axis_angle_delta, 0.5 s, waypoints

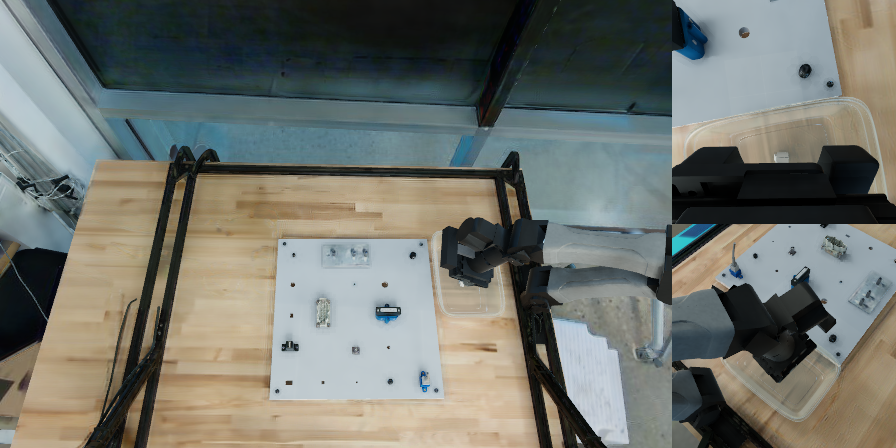R 155 -54 34, 33 -4 -94, -15 -99 -1, 36. Camera 499 298 1039, -1 -44 -90, -100 -1 2

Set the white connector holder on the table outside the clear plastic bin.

position: 0.3 0.0 -0.2; rotation: -0.14 -0.33 0.93 0.6; gripper: 0.0
